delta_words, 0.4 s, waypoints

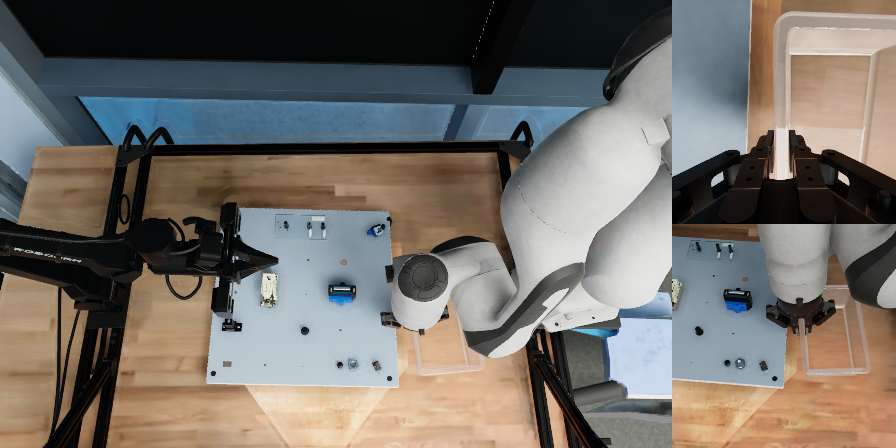R 164 1022 221, 10 99 2, 99 -10 9, 12. Camera 1080, 1 92 39, 100 -1 0

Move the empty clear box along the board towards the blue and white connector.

R up 15 away 1 tipnear 1 close 12
